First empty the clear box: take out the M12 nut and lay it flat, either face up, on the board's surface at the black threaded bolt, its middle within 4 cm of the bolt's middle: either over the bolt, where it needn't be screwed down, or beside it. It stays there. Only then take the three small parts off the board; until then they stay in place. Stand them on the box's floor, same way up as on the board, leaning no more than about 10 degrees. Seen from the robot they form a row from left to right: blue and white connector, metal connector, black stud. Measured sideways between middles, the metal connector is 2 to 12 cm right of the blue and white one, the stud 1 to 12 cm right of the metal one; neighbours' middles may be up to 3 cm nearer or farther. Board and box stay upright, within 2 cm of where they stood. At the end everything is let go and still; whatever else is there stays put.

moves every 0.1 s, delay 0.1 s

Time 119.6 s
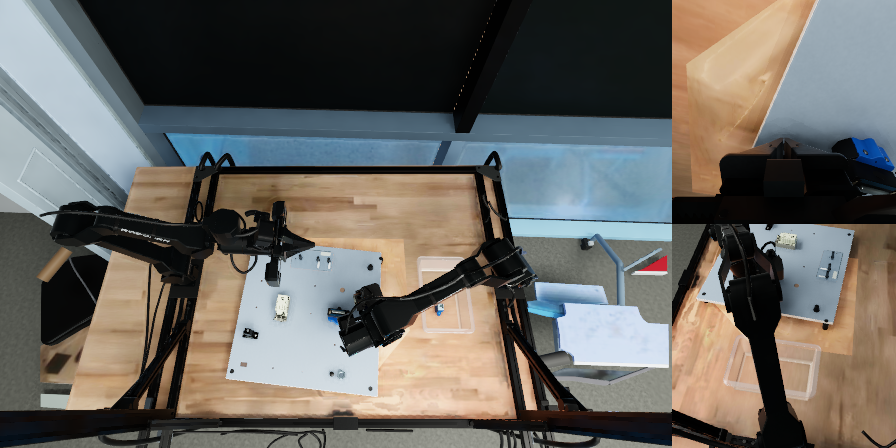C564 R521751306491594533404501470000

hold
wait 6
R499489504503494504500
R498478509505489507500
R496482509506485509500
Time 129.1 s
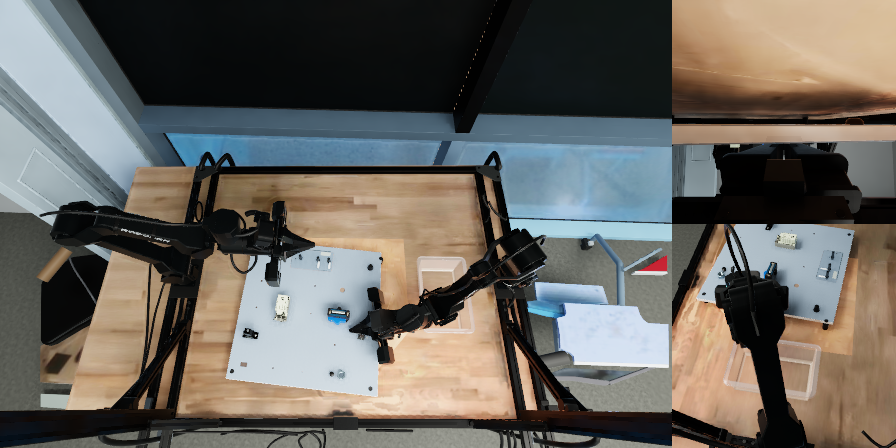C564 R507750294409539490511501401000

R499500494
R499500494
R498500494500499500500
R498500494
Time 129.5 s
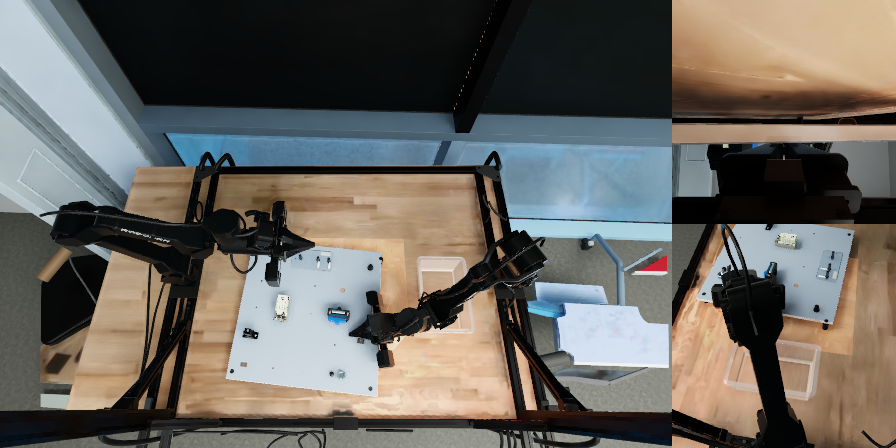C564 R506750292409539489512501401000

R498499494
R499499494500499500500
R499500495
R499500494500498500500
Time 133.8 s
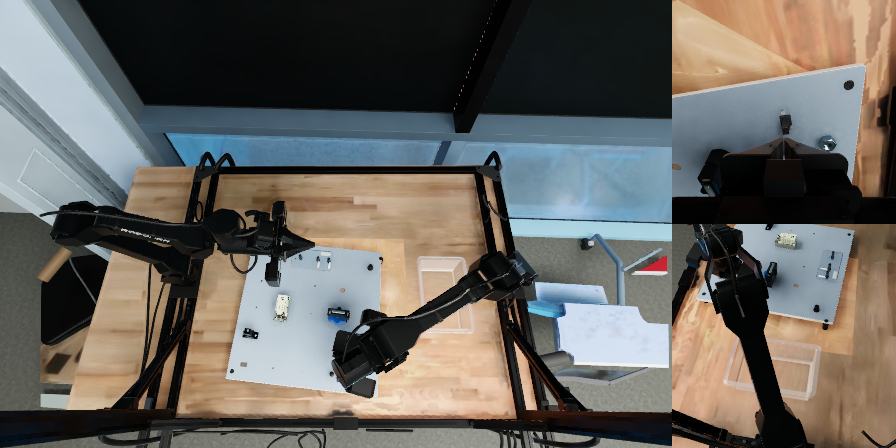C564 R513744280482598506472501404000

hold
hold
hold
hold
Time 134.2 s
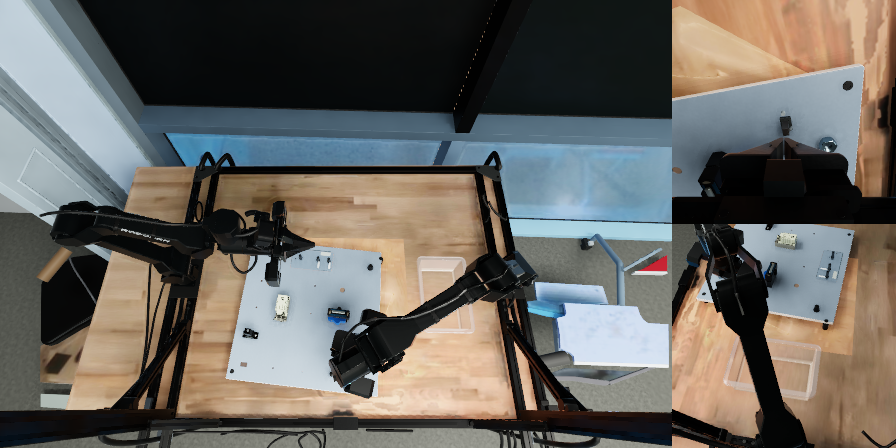C564 R512744280482598506473501404004

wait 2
R500500500500500500534
R500500500500500500534
R500500500500500500525
R500500500500500500506
hold
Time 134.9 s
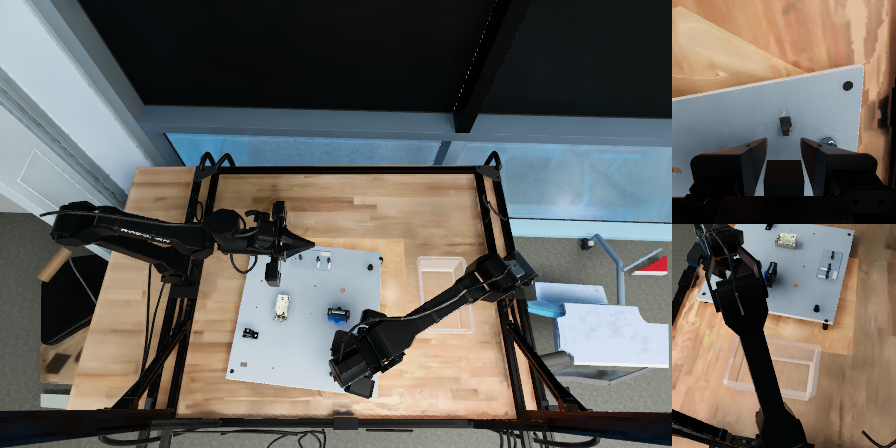C564 R512744280482598506473501404033

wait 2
R501505500
R501509500
R500510500
R499507500
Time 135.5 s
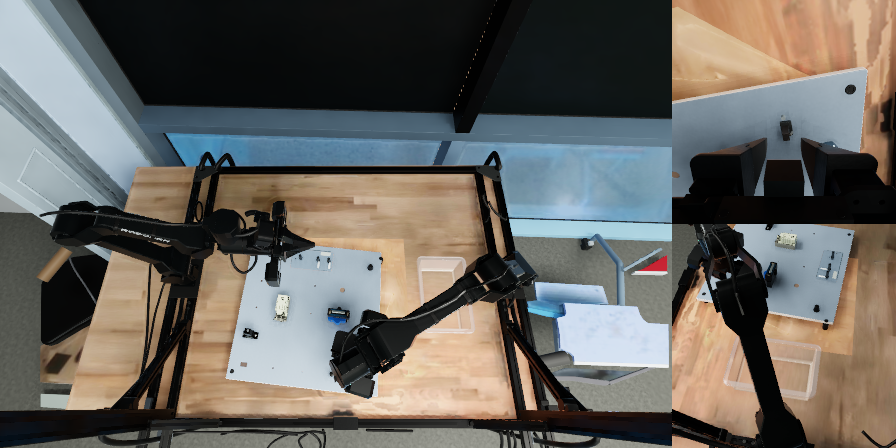C564 R512747280482598506473501404033

R499505500
R500505500
R500506501
R500506500
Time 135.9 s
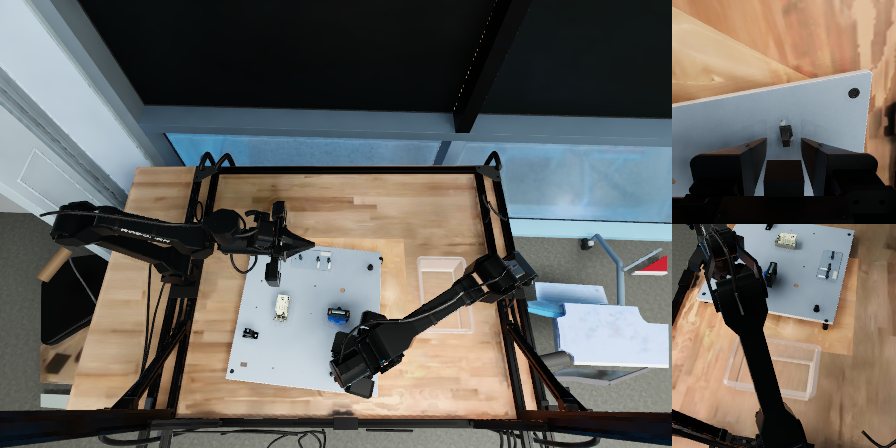C564 R513749280482598506473501404033

R499504500
R500503500
hold
hold
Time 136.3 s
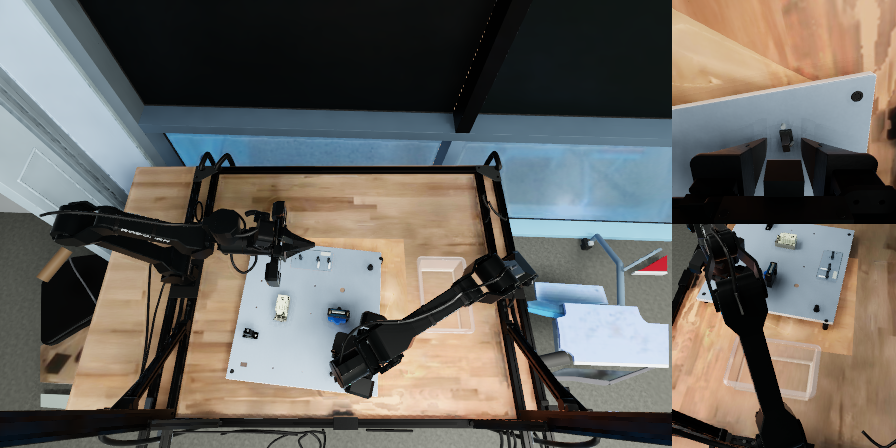C564 R513750280482598506473501404033

hold
hold
R500500500500500501466
R499500500500500501466
R499499500499500500479
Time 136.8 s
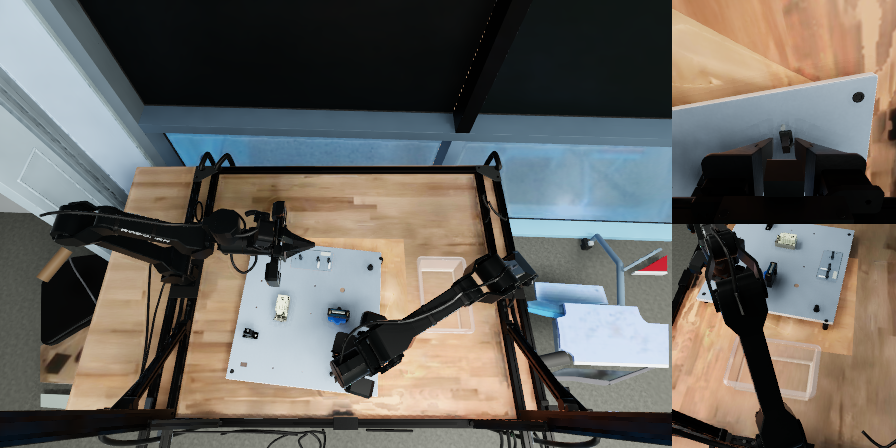C564 R512750280482598506473501404011

R500499500499500500489
R500499499500500500489
R500499500500500500489
hold
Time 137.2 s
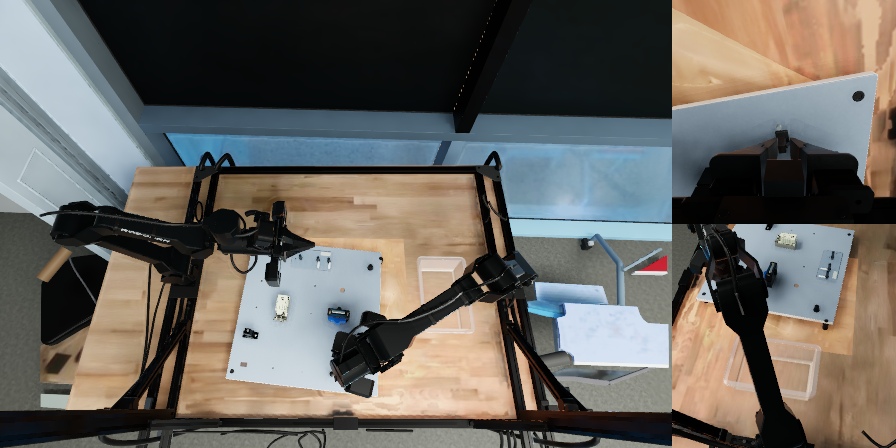C564 R513750280482598506473501404011

hold
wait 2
R500494499
R500487500
R503477502
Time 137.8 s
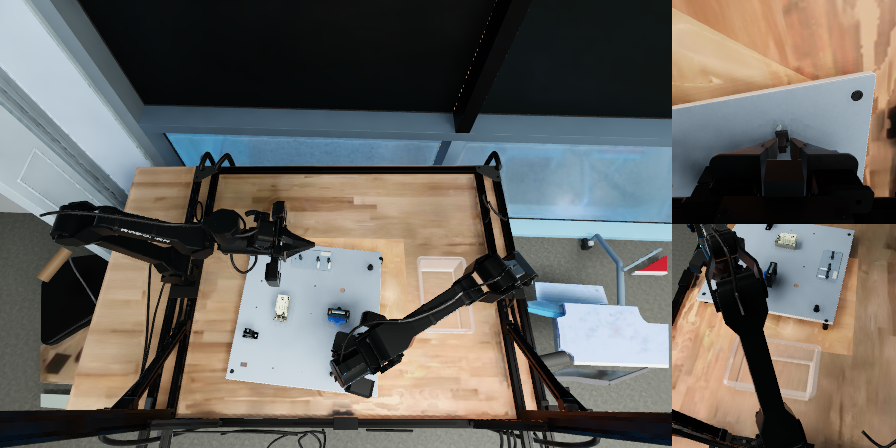C564 R512748280482598506473501404011

R506472505
R513476512500499500490
R519482517500497500490
R524492521501496500490
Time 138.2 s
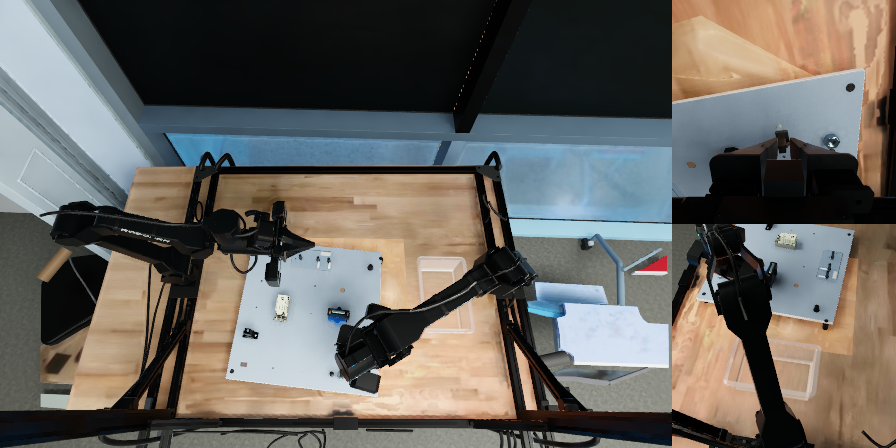C564 R519738285482598505476501403011

R526497522500496500490
R526499522500497500490
R526500523500497500490
R525499522500497500490
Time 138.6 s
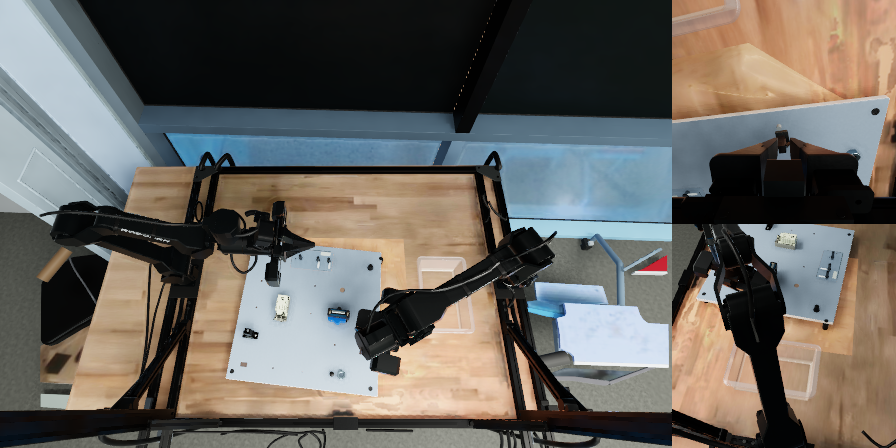C564 R529737294482598504480501402011

R526500522500496500490
R526499522500496500490
R526500522500497500490
R526500522500497500490
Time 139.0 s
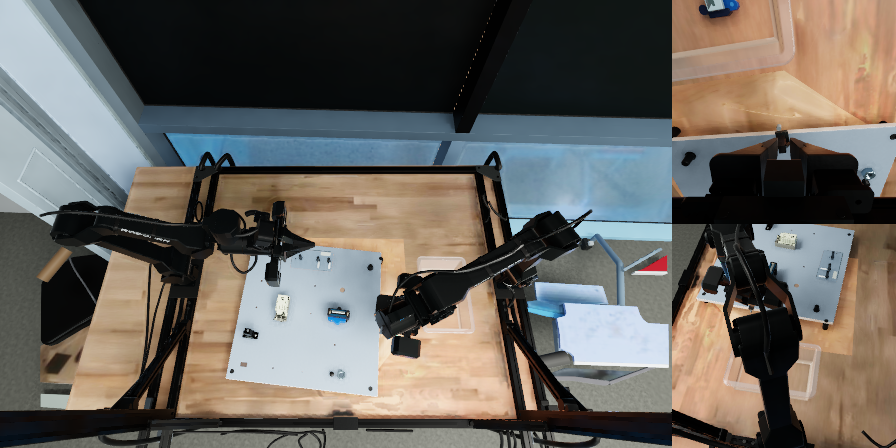C564 R540737302482598503485500401011

R526500523501497500490
R526499523500496500490
R526499522500496500490
R526500522500496500490
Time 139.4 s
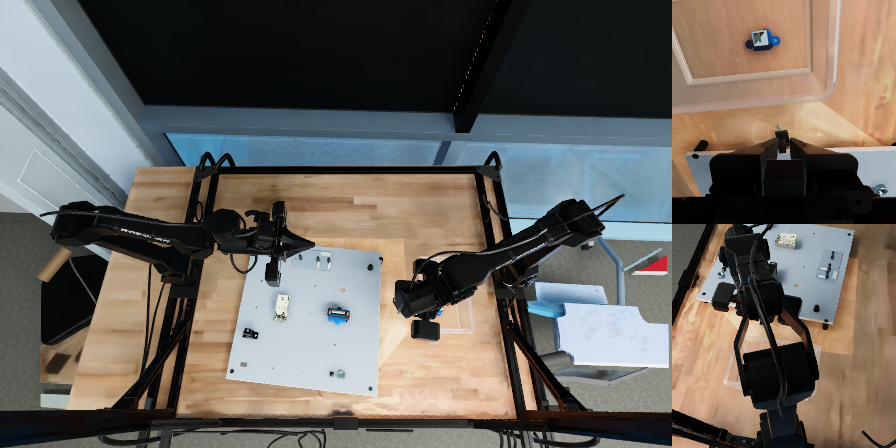C564 R550736310481598502489500401011

R526500522501497500490
R526502523500496500490
R526504523500496500490
R522513519500497500490
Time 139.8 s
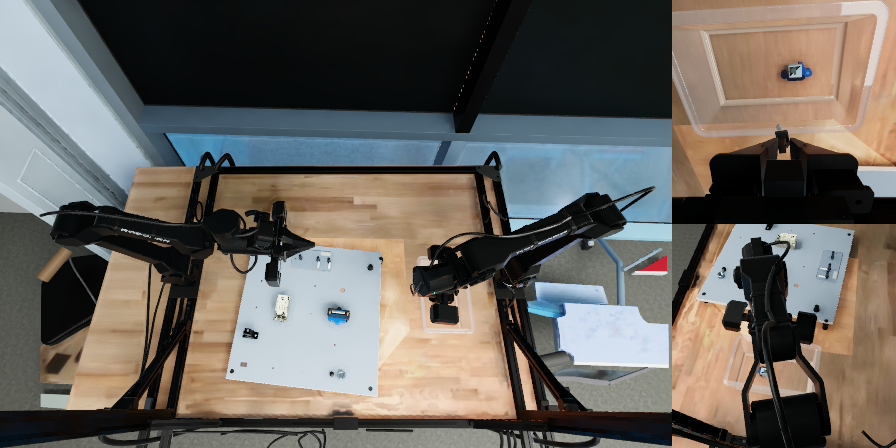C564 R561737319481598501495500400011

R518521515
R510528509
R504528504
R500521500
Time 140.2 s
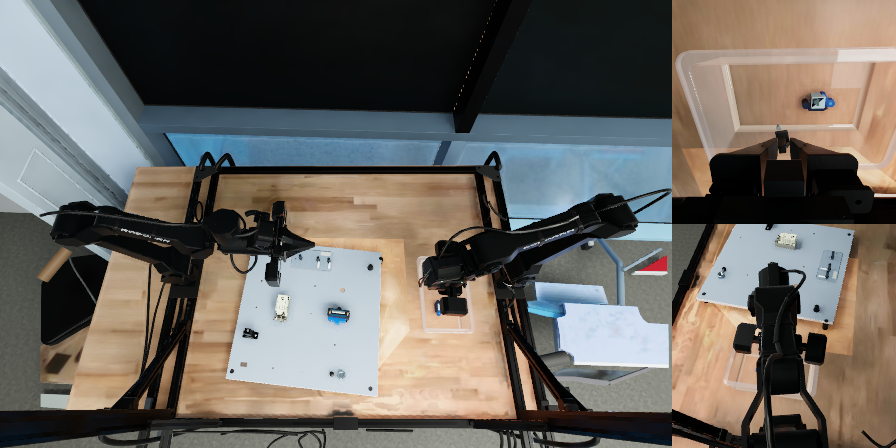C564 R566746322481598501496501400011

R499516500
R500515500
R500513500
R500511499
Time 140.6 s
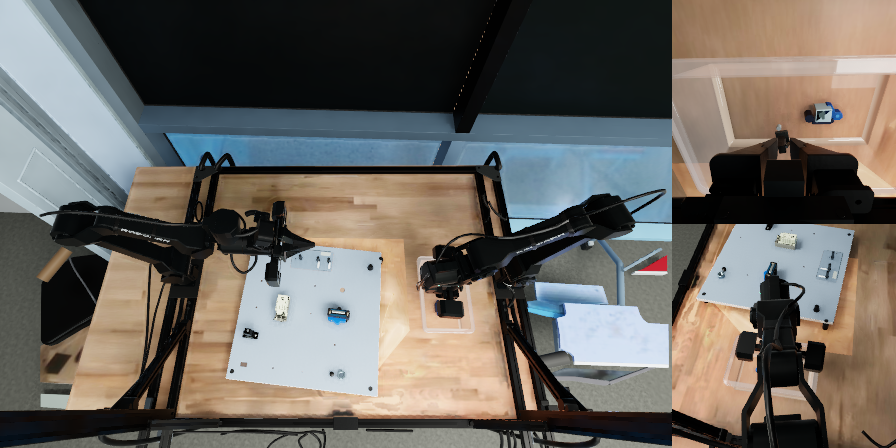C564 R566752323481598501496501400011

R499509500
R500505500
R500504499
R500505500
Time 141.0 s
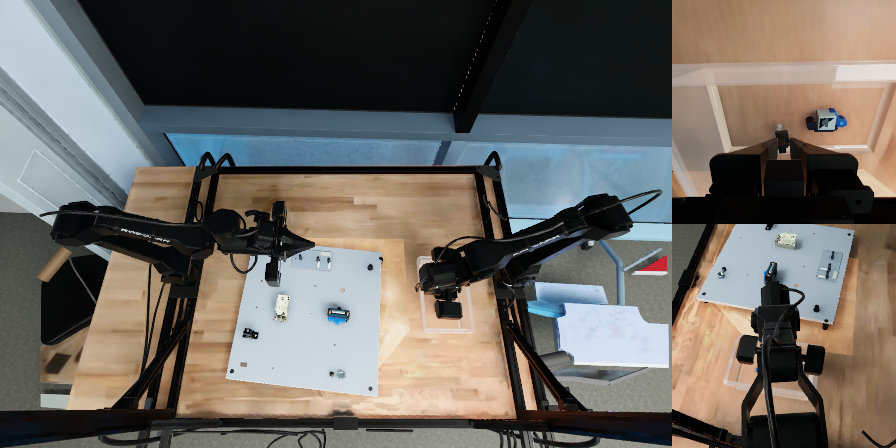C564 R566755323481598501496501400011

R500506500
R500506500
R500505500
R499503500
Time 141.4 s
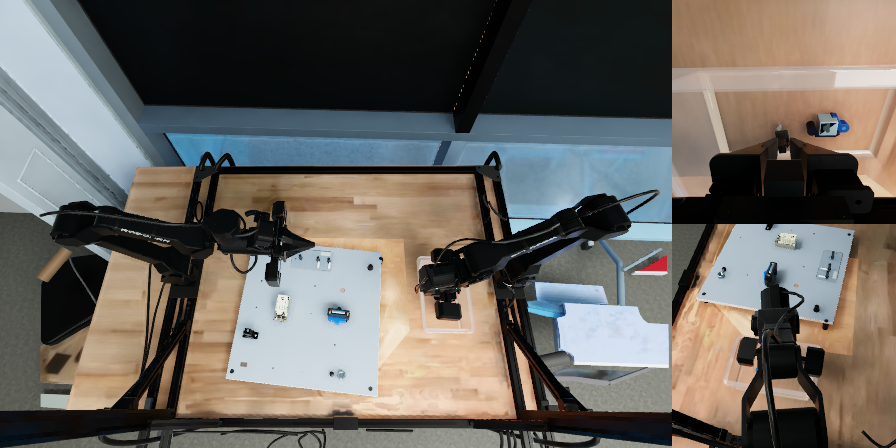C564 R566757323481598501496501400011

hold
hold
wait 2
R500500500500500500514
R500500500501499500509
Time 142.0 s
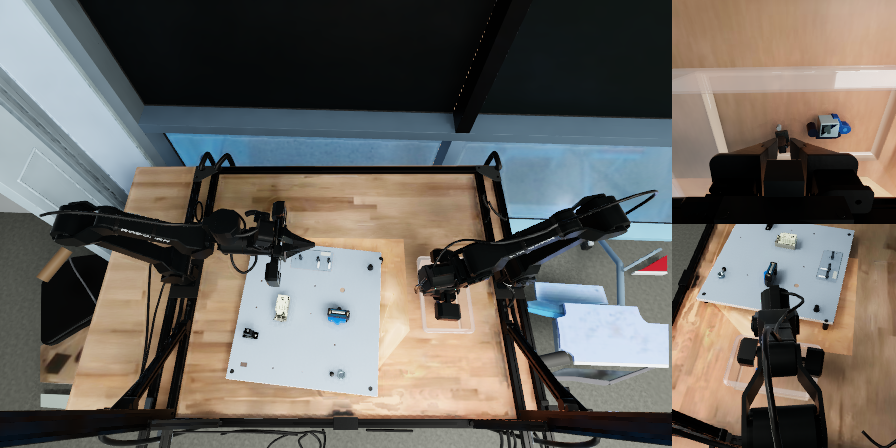C564 R566757323481598501496501400012

R500500500500500500507
hold
hold
hold
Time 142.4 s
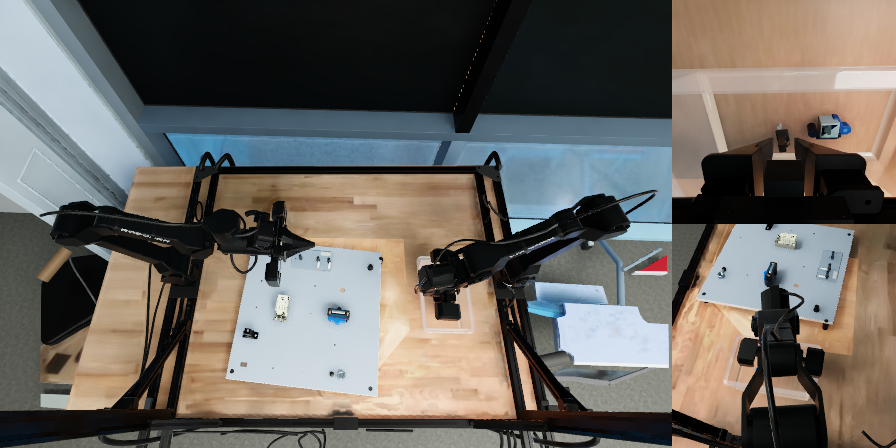C564 R566757323481598501496501400020

R500484500
R501469500
R498460501
R496461502
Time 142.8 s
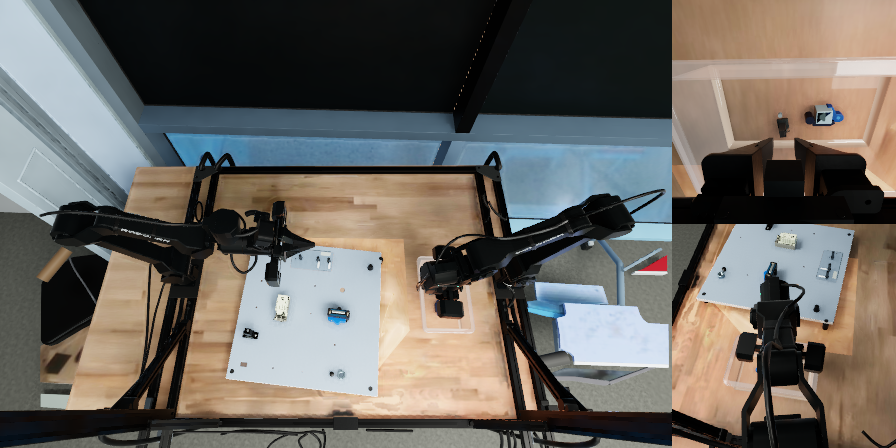C564 R565746323481598501496501400020

R489469504500504500500
R486479505500508499500
R483489506499514499500
R483493506499518499500
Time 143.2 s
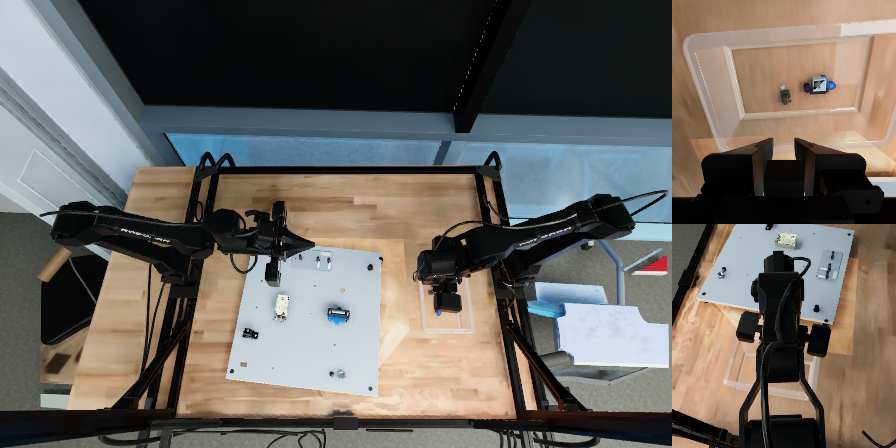C564 R560738325482598503483500402020

R481497507499520499500
R478499508499520498500
R475499508498520498500
R474499509498520499500
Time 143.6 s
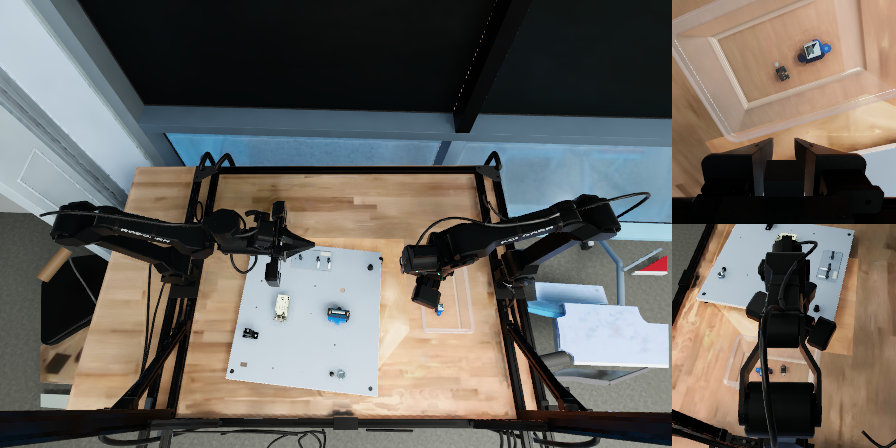C564 R552738328486599506459499409020

R475500509499519499500
R475500508499519499500
R475500508499520498500
R475499508498520499500
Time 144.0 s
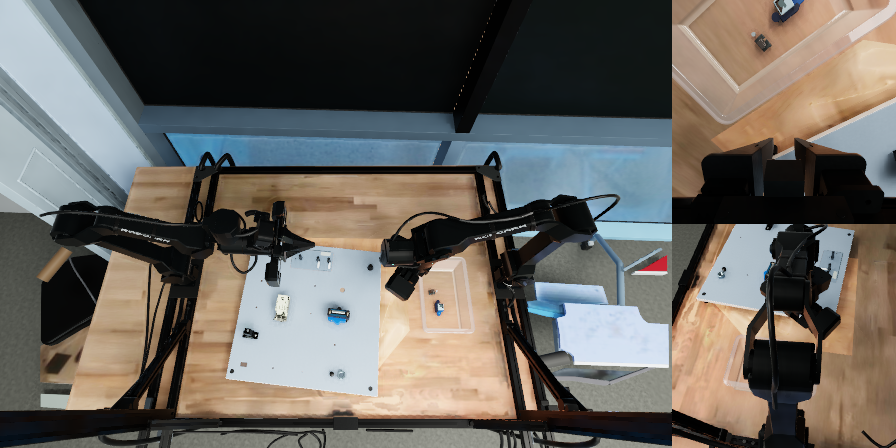C564 R542738331489599508436499423020

R476499509499520499500
R475499509499519499500
R474499509499520498500
R477500508498518498500
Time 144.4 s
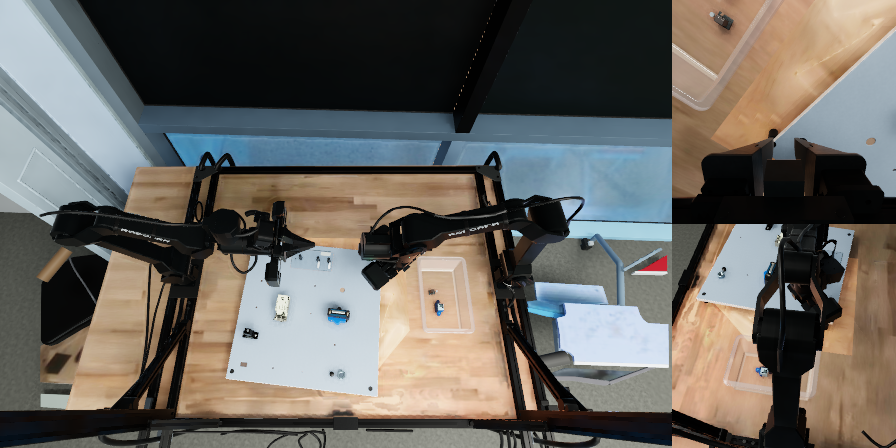C564 R531738336494599509416500446020

R485500505499512499500
R490501504499513499500
R490502503499516499500
R490505503499512500500
